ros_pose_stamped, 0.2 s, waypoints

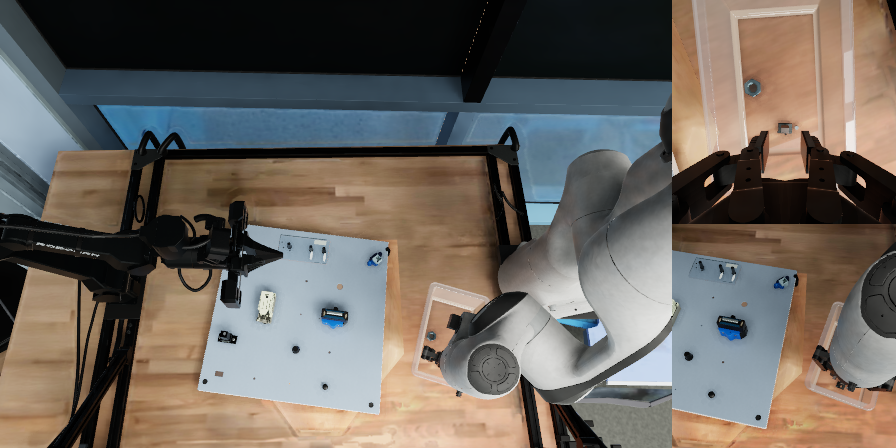R 210 182 72, -5 -15 -99, -94 35 0, 30. Camera 450 305 1070, -1 -40 -92, -100 0 1
pose: {position: {x: 0.2102, y: 0.1821, z: 0.0720}, orientation: {x: 0.569, y: -0.819, z: 0.046, w: 0.064}}
gripper: {position: 0.0297}

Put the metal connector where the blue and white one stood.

pose: {position: {x: 0.2087, y: 0.1822, z: 0.0563}, orientation: {x: 0.568, y: -0.819, z: 0.048, w: 0.064}}
gripper: {position: 0.0296}
